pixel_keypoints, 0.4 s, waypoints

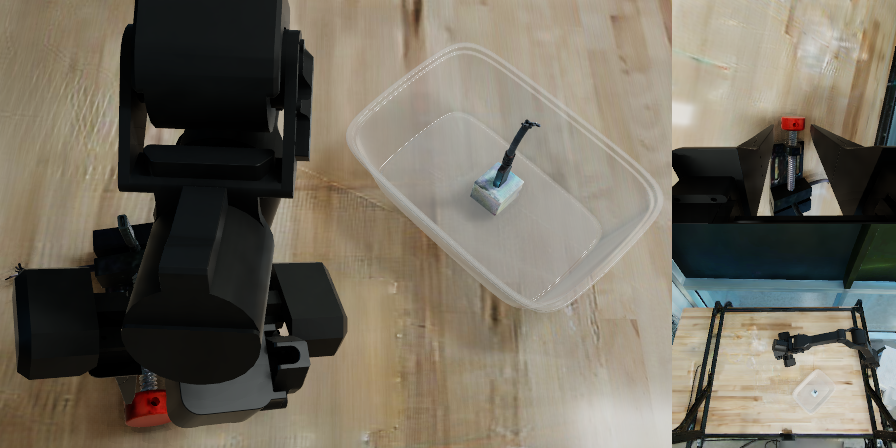R -109 102 515, -31 70 64, -90 0 -43, 42. Camera 556, 1 -47 -88

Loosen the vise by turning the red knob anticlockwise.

R363551502369735499280744503
